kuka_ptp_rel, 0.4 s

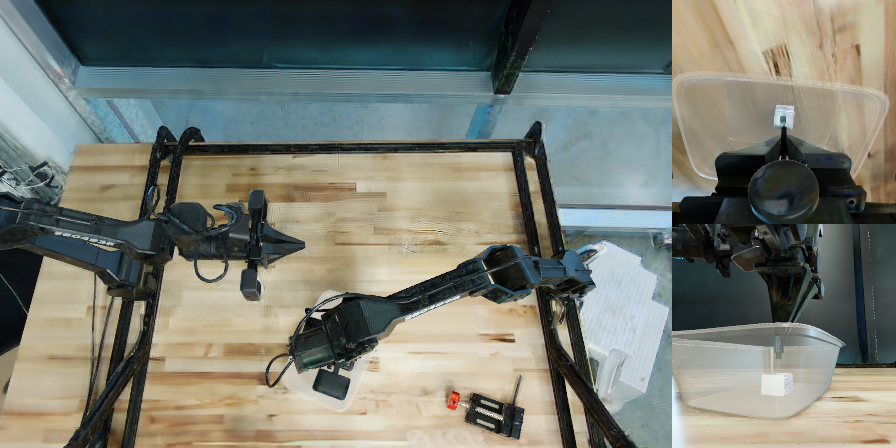R joints 19 137 124 -70 5 37, 472 148 78, 15 -3 -99, 31 95 2, 7. Camera 459 312 1032, 2 -42 -91, -100 -1 -2

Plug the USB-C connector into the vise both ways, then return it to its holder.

PTP_REL {A1 0.01, A2 0.37, A3 -0.10, A4 0.43, A5 0.18, A6 0.85}
GRIP(0.0)
